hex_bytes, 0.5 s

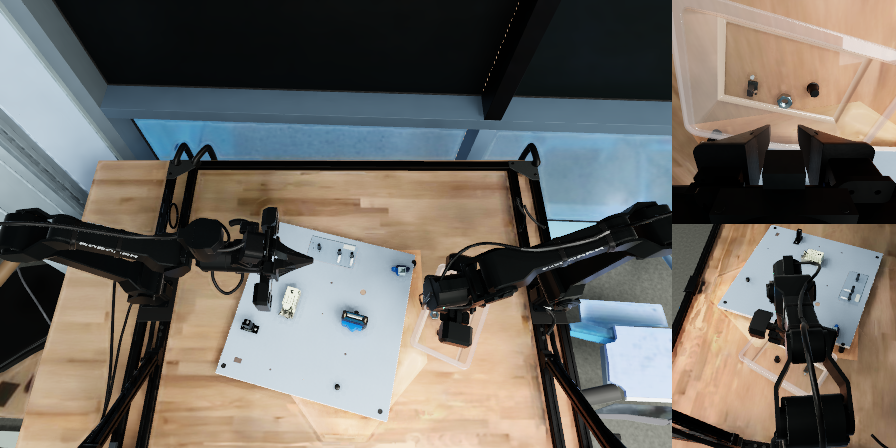R 229 963 261, -19 98 4, -19 0 -98, 26. Camera 1046, -1 90 43, 100 1 0

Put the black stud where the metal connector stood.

8F38A58A781677A84AAC3
